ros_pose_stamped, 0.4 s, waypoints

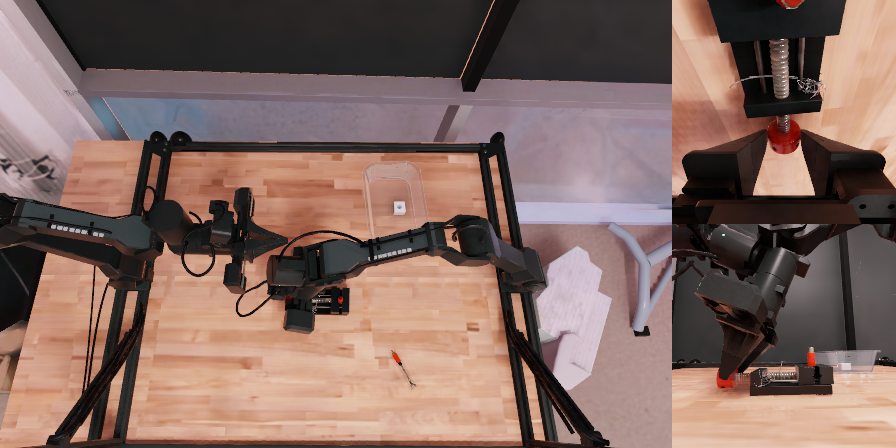R 531 50 27, 37 7 -92, 6 99 10, 32. Camera 478 299 1037, -4 -40 -92, -100 1 4
pose: {position: {x: 0.5314, y: 0.0498, z: 0.0269}, orientation: {x: 0.038, y: 0.980, z: 0.045, w: 0.189}}
gripper: {position: 0.0323}

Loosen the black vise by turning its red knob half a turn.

pose: {position: {x: 0.5307, y: 0.0481, z: 0.0244}, orientation: {x: 0.066, y: 0.959, z: 0.208, w: 0.182}}
gripper: {position: 0.0121}
